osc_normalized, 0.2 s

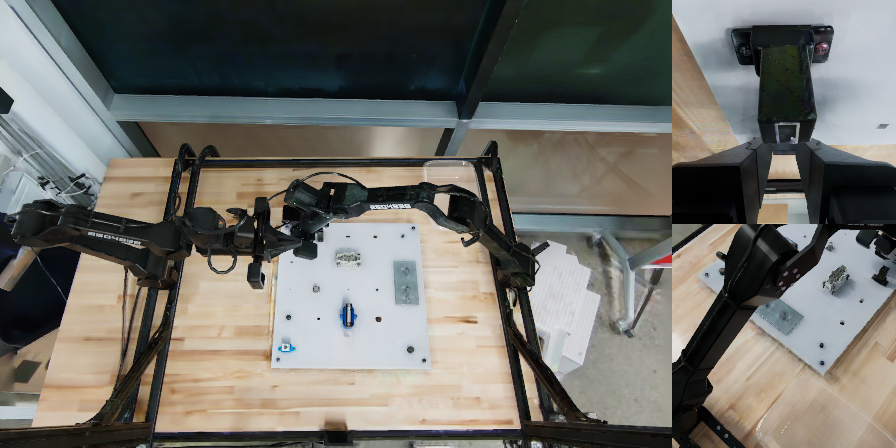R 577 -114 46, 57 0 -82, 1 100 1, 16. Camera 466 316 1010, 0 -43 -90, -100 0 0

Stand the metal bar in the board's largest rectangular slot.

[0.002, 0.000, 0.005, -0.010, -0.002, -0.002, -0.11]
